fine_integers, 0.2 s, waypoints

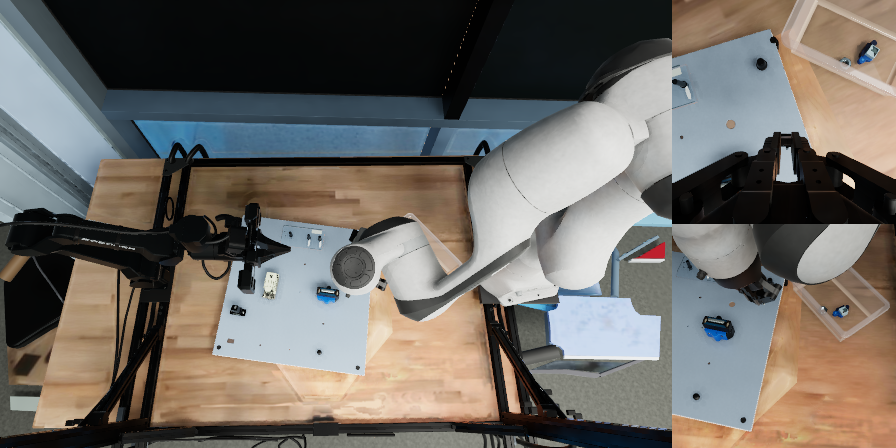R 379 42 142, -11 -23 -97, -90 43 0, 10. Camera 451 300 1072, -1 -39 -92, -100 0 1
37942,4239,14245,15641,-24629,1969,1021

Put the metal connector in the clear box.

32760,639,13806,15604,-24720,1961,0
